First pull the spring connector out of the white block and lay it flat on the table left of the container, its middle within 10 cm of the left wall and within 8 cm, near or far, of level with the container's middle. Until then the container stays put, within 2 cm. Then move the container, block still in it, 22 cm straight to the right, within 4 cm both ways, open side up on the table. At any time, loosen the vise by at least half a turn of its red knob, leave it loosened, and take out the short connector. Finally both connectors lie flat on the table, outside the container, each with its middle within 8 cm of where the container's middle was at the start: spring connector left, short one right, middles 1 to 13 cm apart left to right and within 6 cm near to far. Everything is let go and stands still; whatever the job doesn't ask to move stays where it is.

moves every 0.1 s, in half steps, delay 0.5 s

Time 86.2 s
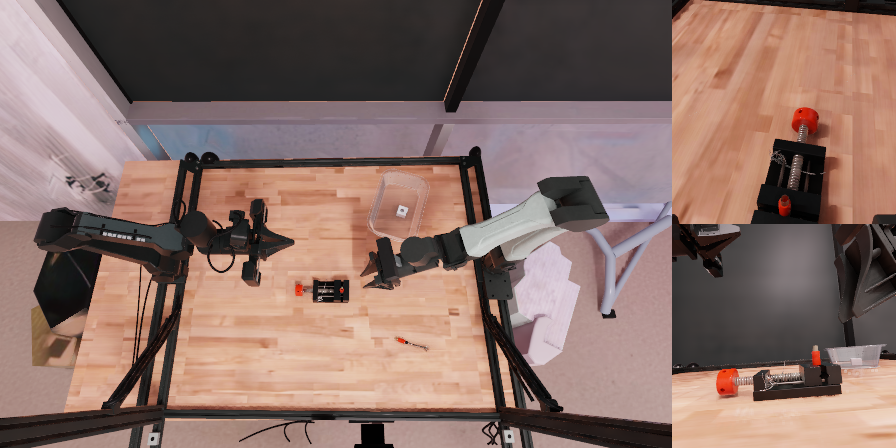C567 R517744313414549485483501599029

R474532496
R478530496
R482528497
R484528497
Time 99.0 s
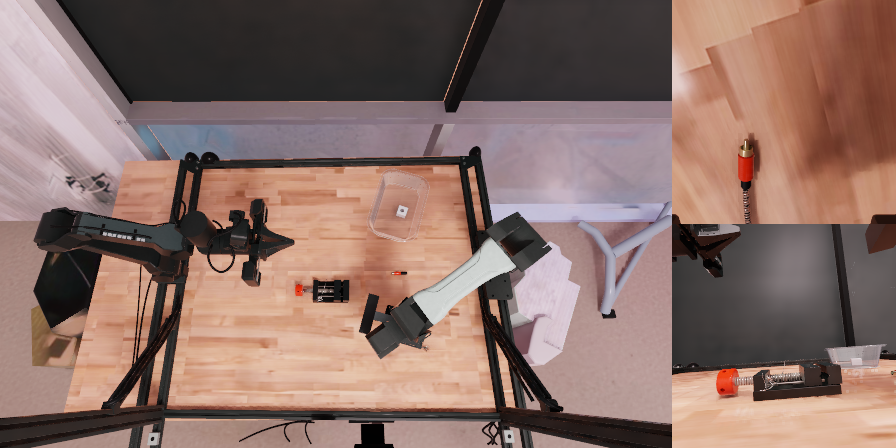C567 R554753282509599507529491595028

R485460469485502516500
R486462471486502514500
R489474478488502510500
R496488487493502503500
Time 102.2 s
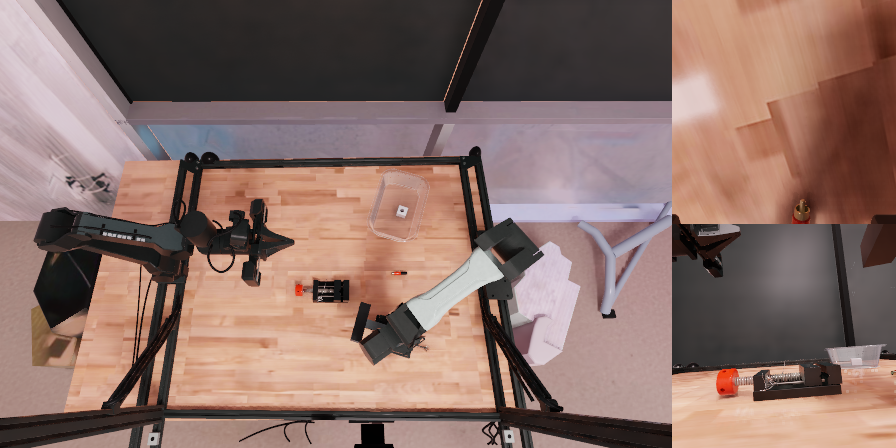C567 R546761276499600499530501595028

R509522522
R509524522
R509522520
R509522520
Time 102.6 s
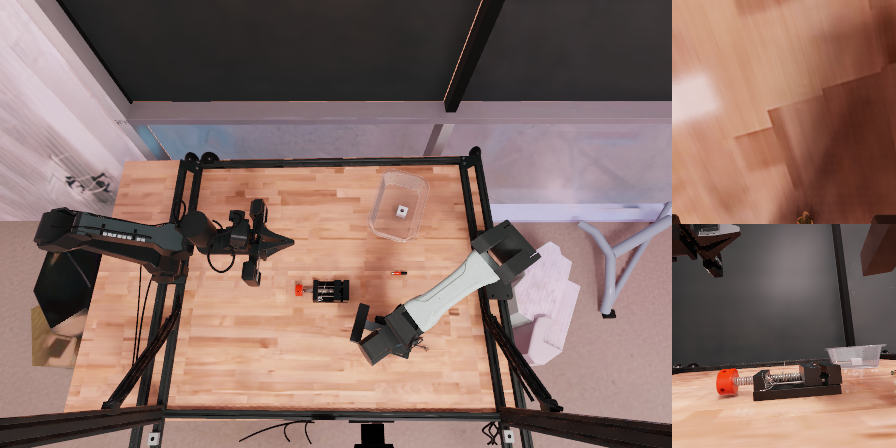C567 R546764276499600499530501595028

R509522518
R506514513
R499502504
hold
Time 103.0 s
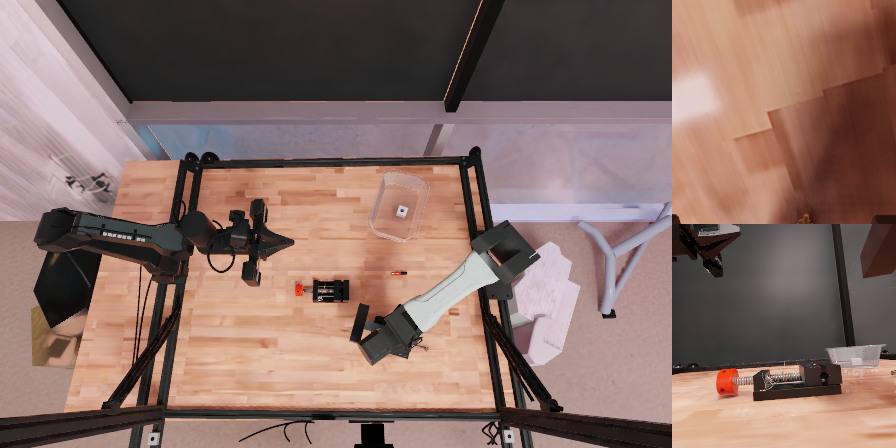C567 R546764276499600499530501595028

R497502504
hold
hold
R498500502502500502472
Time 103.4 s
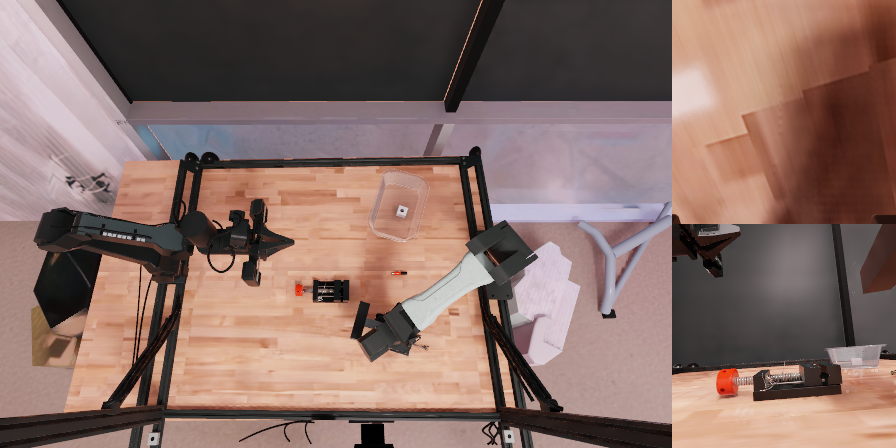C567 R547766278502600500530500595028

R500500502502500502472
R498500498500500502485
R499500496500500502492
R499502496500500502492
R499500496500500502492
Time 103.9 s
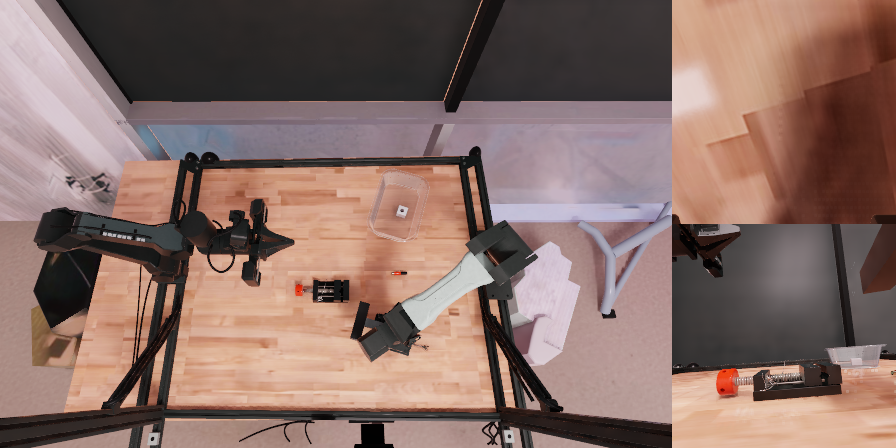C567 R547766278502600500529499596022

R498484498
R498468498
R498460498
R498452498
R498452500
R496452499
R496454497
R496454497
R495454495
R494454497
R494458497
R498470500
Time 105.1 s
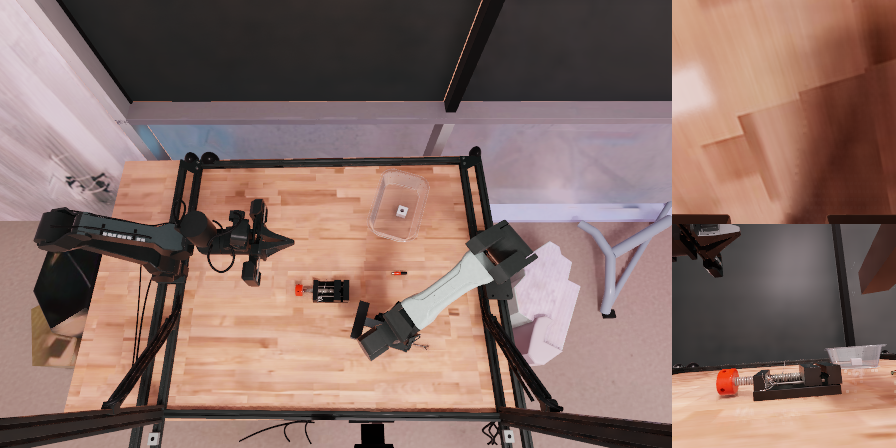C567 R547766279502600500529499596009

R504488503
R507502505
R506506503
R502506500
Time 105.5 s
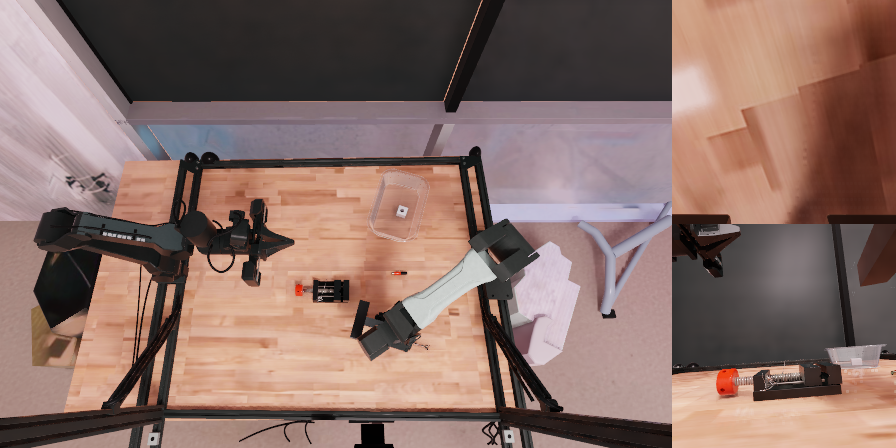C567 R547763279502600500529500596009

R500506500
R500506500
R500506500
R500506500
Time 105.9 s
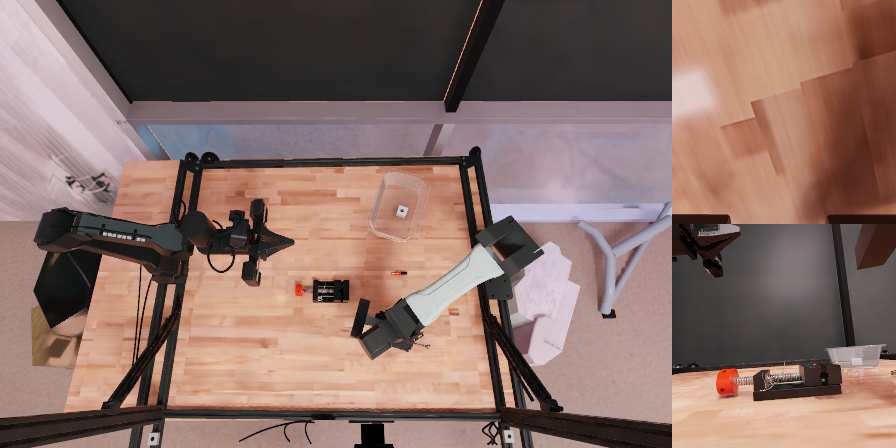C567 R547760279501600500529500596009

R500506500
R500506500
R500506500
R500506500
R500504500
R499506516500498500492
R497506534500496500492
R496506560500494500492
R493506582500494500492
R490500589500492502492
R484490585497490508492
R481486580496490512492
R484486574496490512492
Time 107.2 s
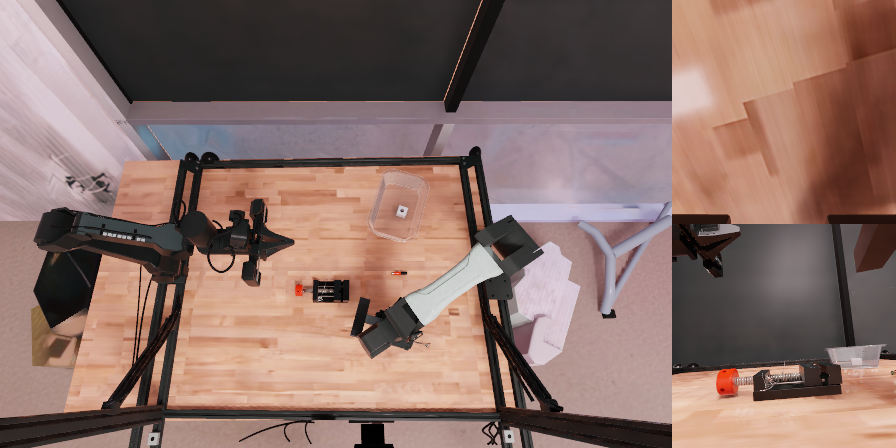C567 R547761282503600501529499596009

R487488555496490510492
R488492547497490508492
R489494541497490508492
R489496541497492508492
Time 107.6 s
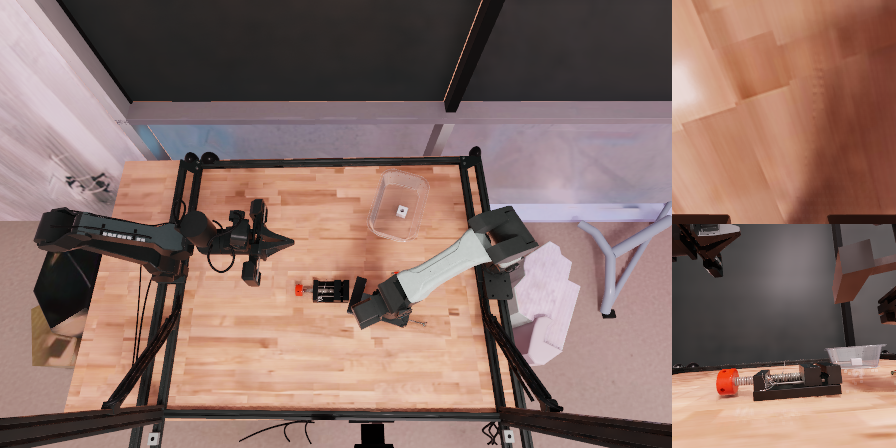C567 R546763295506600502531496595009

R493494533497494508492
R493500521497494508492
R494504511497496508492
R494506509497496508492
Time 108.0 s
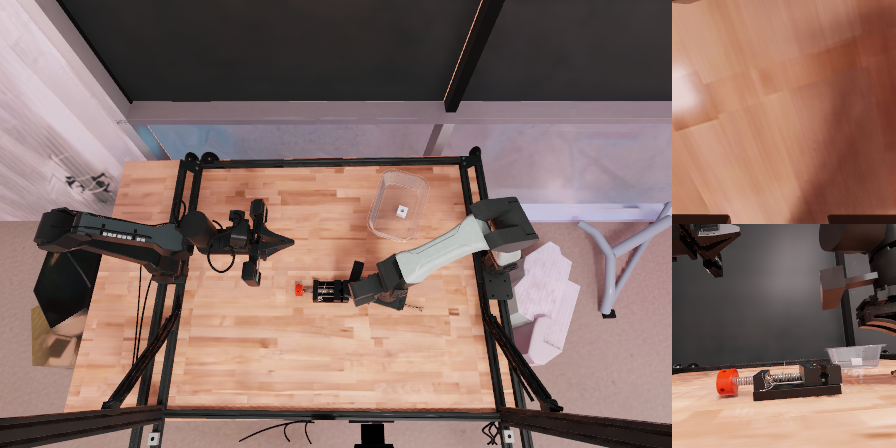C567 R545762304505600501530497595009

R494510509497498508492
R494506509497498508492
R495510505499498506492
R495512503499498506492
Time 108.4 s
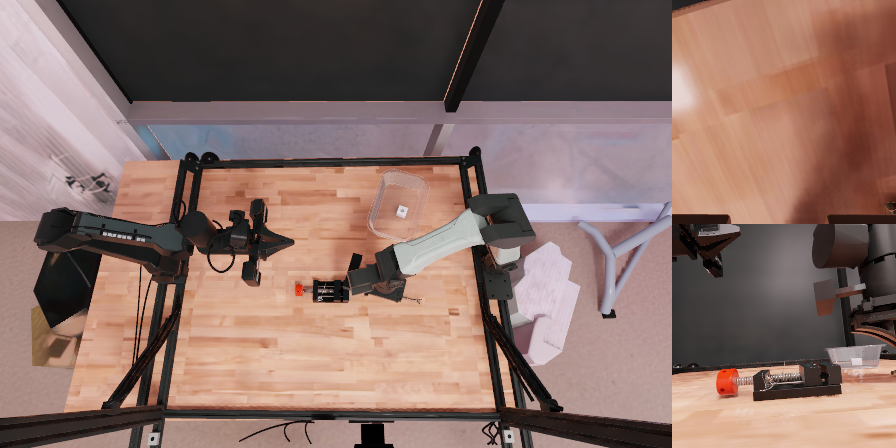C567 R544764309505600501530497595009

R497510504499496504492
R499510504
R501506504
R501506504
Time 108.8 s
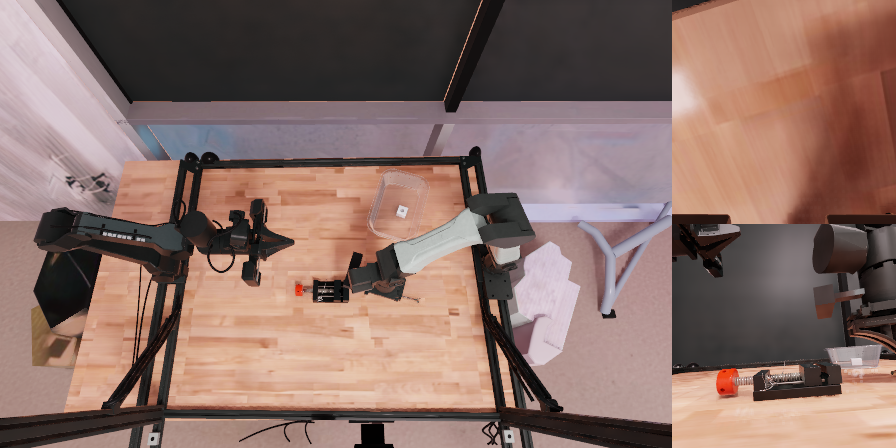C567 R544765310504600501531498595009

R503506505
R503506505
R503506505
R502504502
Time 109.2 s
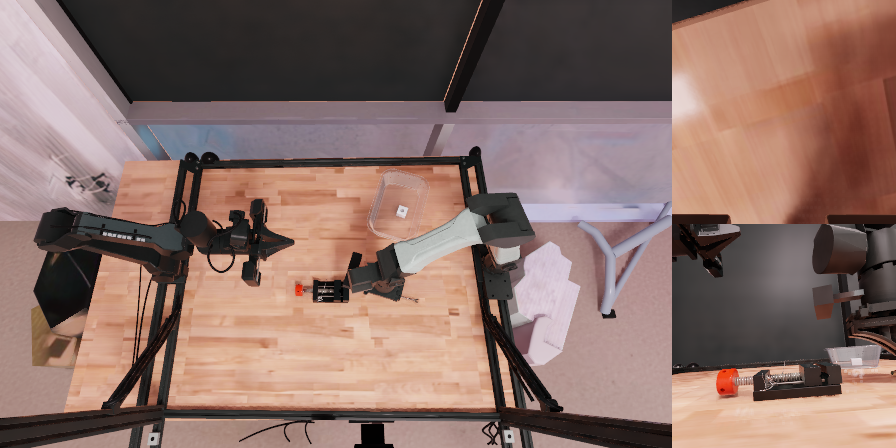C567 R543766309502600501531499595009

hold
hold
R500500502500500502518
R500500502500502502518
R500500502500502500517
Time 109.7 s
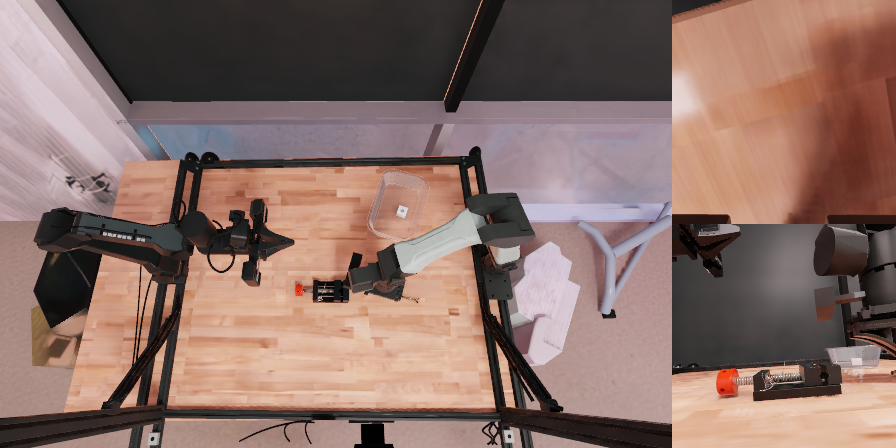C567 R544766310502600501529499596009

R503500507
R505500507
R503500507
R503500507
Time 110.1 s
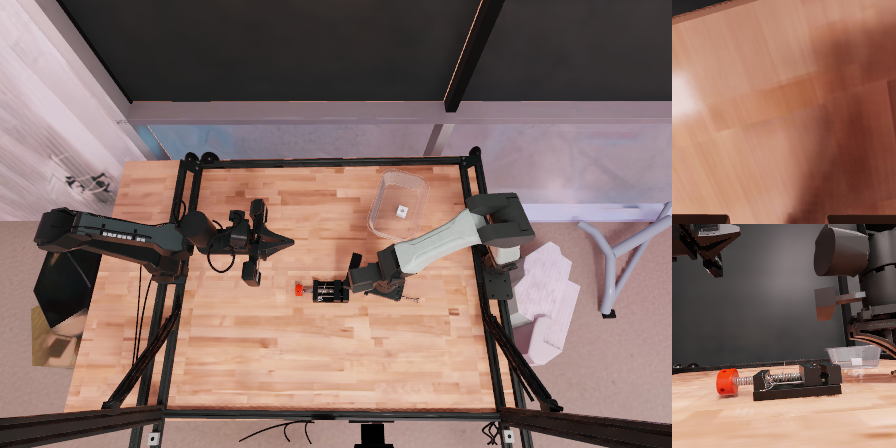C567 R543766309501600500529500596018

R503500507
R503482507
R503466507
R509442506
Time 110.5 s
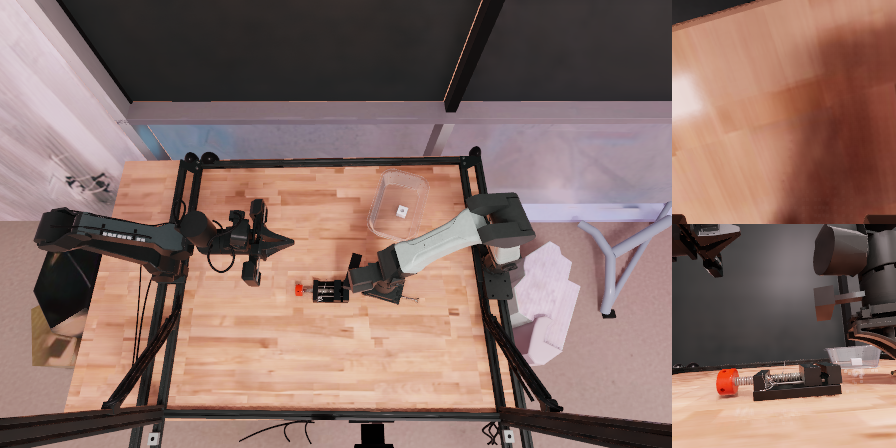C567 R543766309501600499529501596026

R511416498
R514398490493498505500
R516392490491498507500
R520408489491498505500
R522424489492498501500
R514448488492498499500
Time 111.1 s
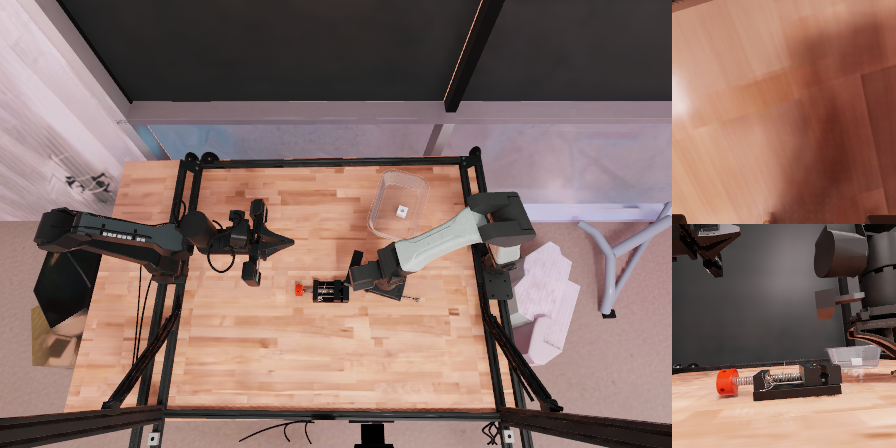C567 R545765312504600504530495595026

R505462485490498500500
R495470483489498502500
R491472482489498504500
R489472480489498506500
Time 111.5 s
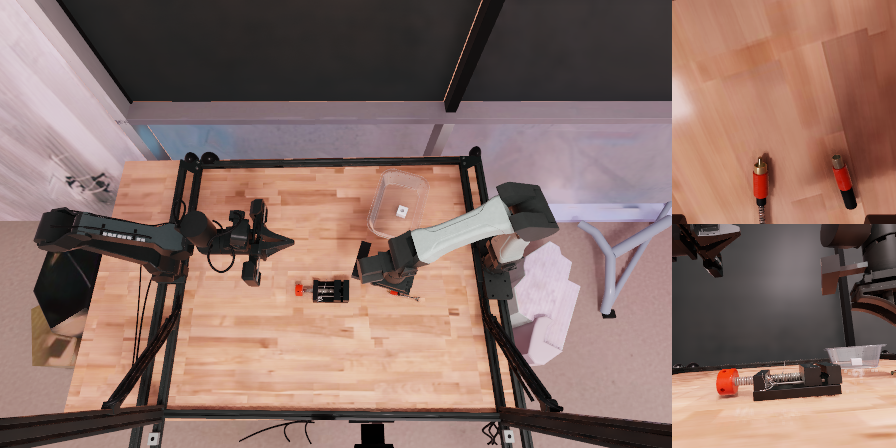C567 R549752314501600504530496595026

R487472480489498506500
R489476480489498506500
R493484483491498505500
R500494486494498501500
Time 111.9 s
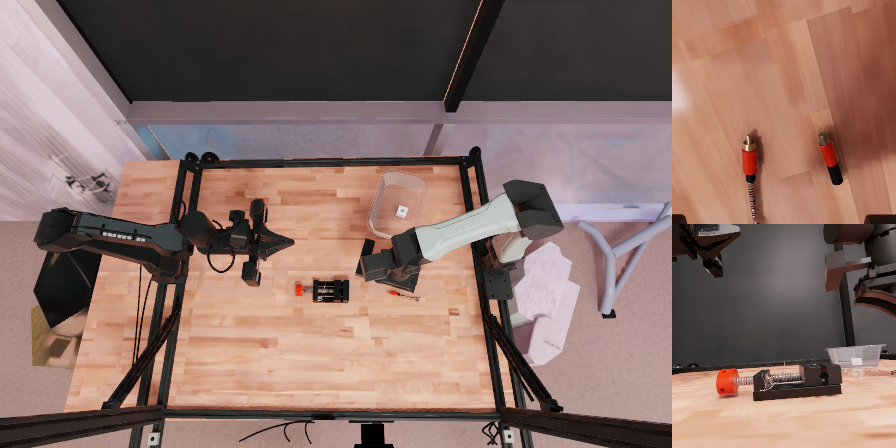C567 R551750314504600505530494595026

R504498490
R503500494
hold
hold
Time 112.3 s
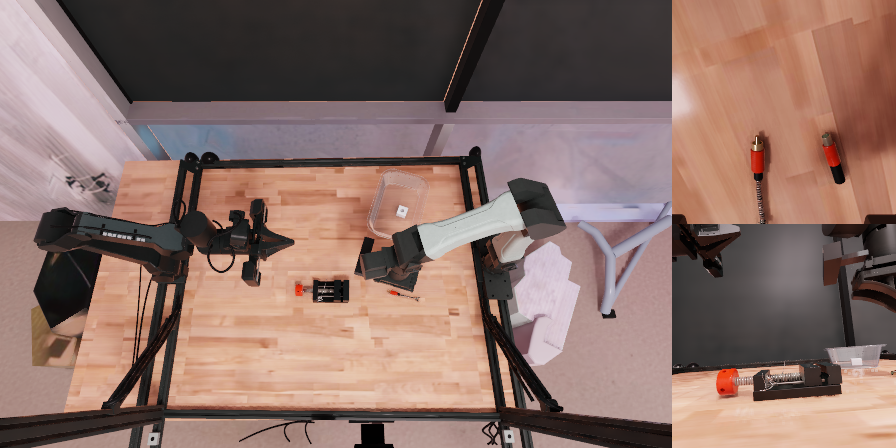C567 R549747313501600503530497595026

hold
hold
hold
hold
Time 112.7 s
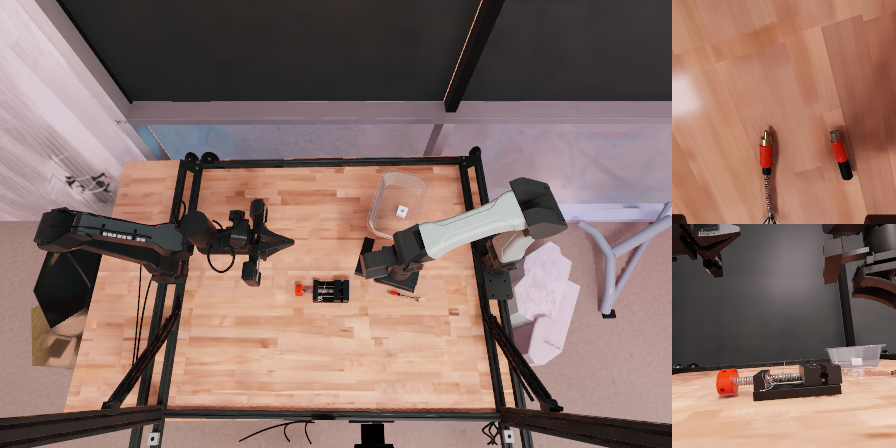C567 R549747312501600500530499595026

hold
hold
hold
hold
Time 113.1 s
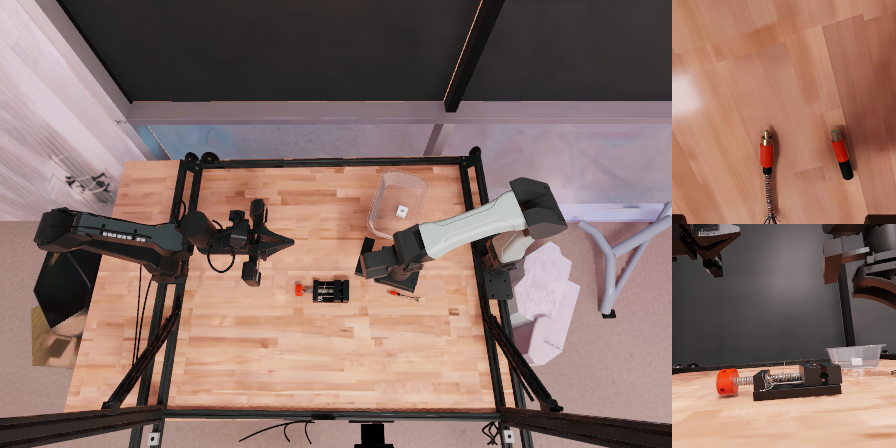C567 R549747312501600500530499595026

hold
hold
hold
